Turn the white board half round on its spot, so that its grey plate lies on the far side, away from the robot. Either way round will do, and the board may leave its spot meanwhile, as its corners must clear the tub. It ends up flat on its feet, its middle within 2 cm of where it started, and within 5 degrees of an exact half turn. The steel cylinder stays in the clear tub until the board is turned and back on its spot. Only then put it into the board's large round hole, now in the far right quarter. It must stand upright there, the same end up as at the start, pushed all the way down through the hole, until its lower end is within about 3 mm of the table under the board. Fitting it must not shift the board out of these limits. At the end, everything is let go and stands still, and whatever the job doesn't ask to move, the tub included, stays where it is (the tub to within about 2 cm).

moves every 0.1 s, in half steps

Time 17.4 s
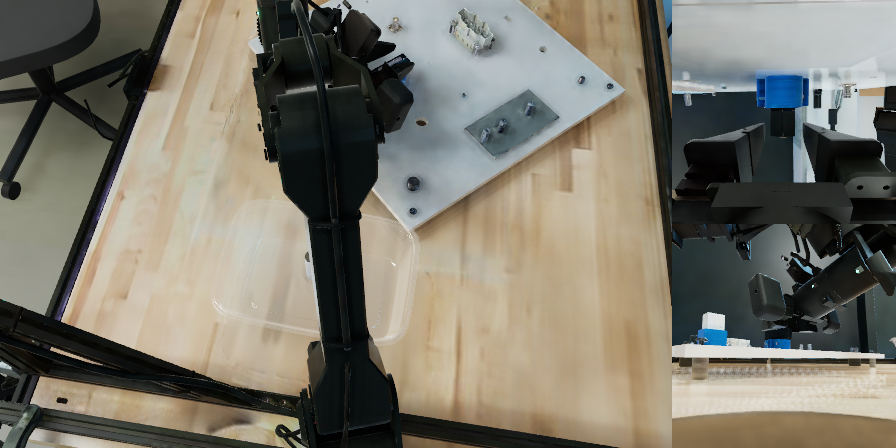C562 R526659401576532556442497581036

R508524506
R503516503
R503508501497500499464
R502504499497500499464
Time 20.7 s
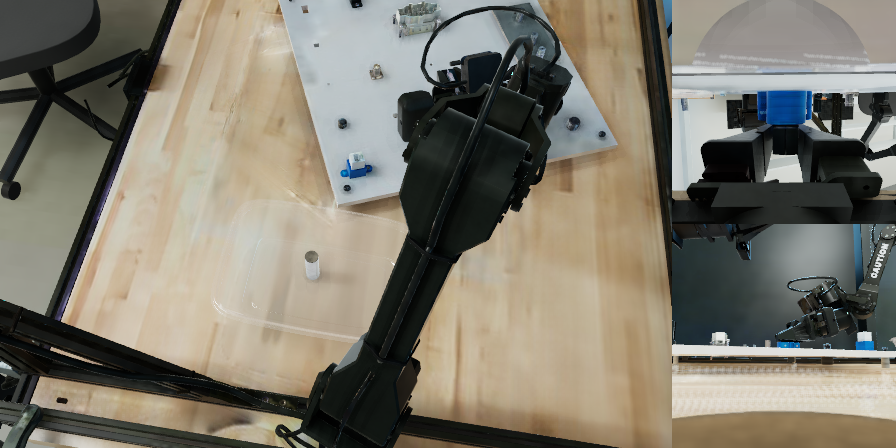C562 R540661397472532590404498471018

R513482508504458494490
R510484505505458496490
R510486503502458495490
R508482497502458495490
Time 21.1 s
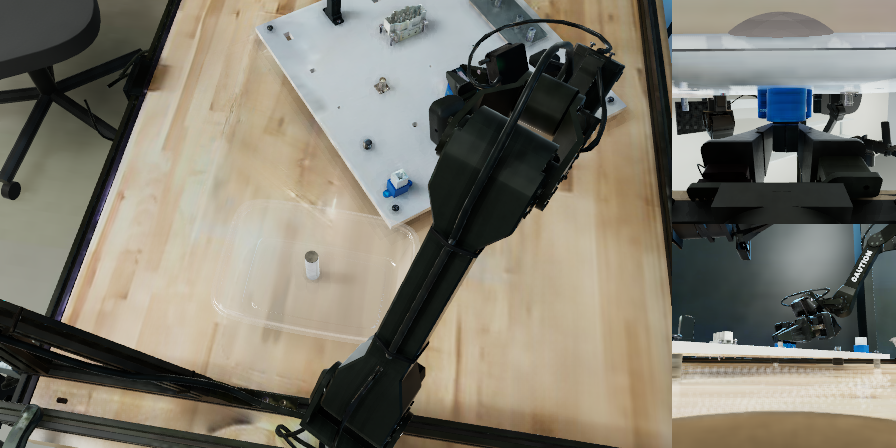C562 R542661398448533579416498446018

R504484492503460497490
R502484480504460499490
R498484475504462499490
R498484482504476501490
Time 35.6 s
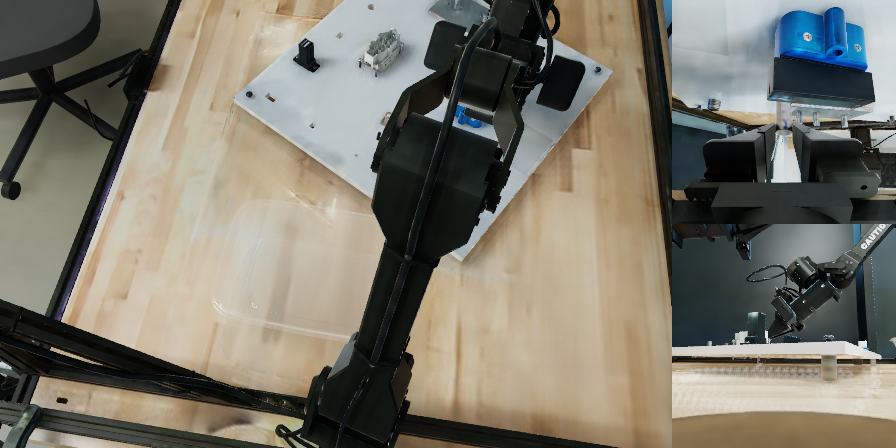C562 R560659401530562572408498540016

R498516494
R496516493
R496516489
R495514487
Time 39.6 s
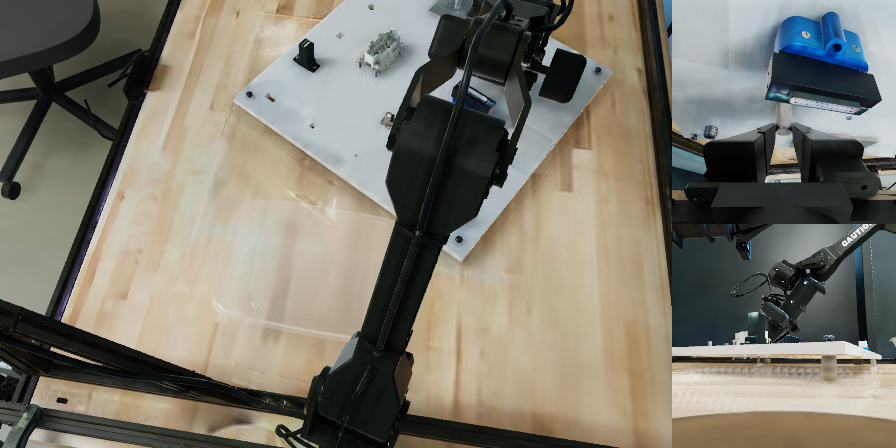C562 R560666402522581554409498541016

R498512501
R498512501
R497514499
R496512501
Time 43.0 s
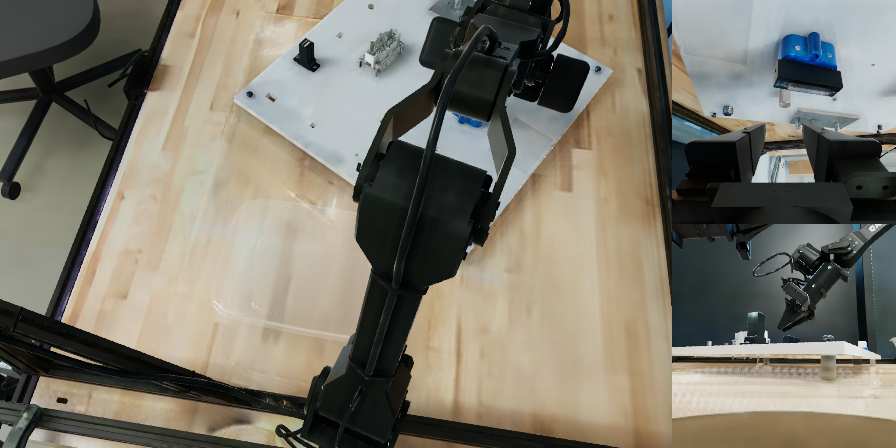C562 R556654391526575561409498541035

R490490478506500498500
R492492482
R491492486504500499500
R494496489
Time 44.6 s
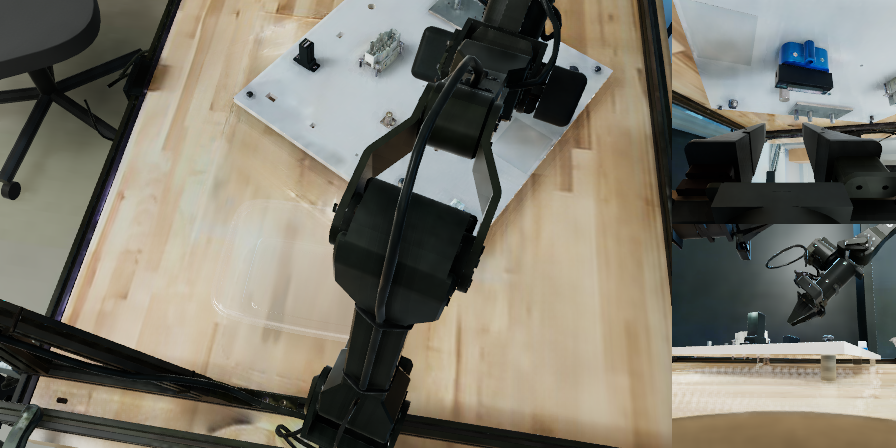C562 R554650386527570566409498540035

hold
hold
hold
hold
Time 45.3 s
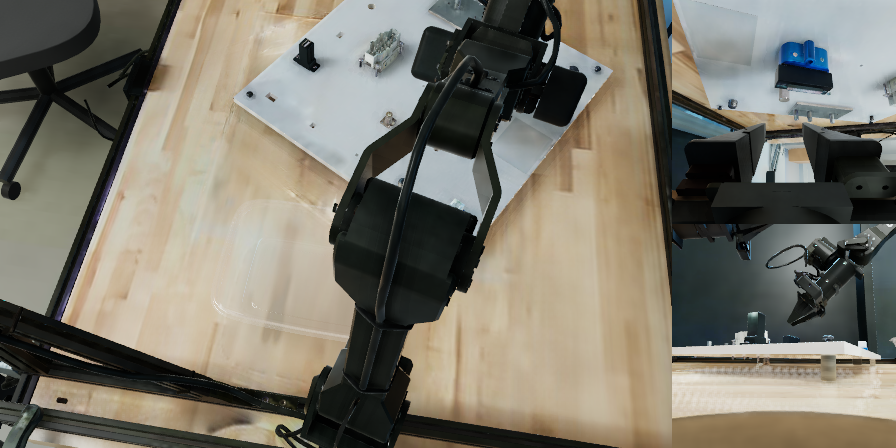C562 R554650386527570566409498540036

done
